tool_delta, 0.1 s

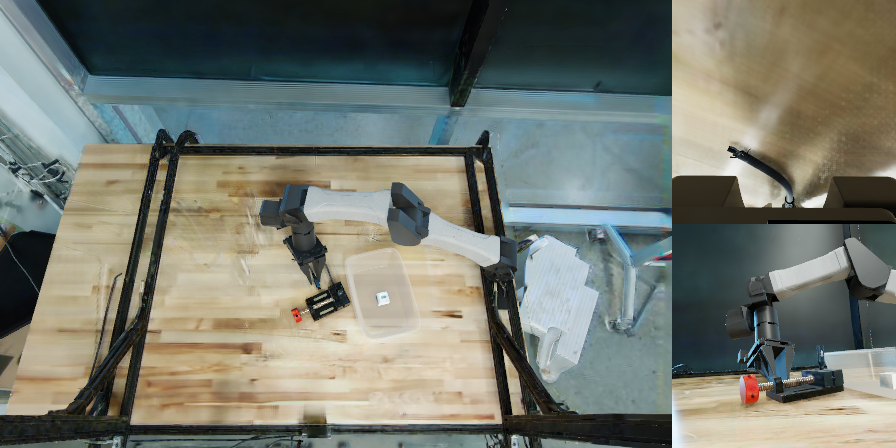R -43 1039 314, 5 90 -44, 90 15 41, 19. Camera 1054, 1 91 41, 100 -1 0

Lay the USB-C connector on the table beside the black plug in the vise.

R496503494499502499505
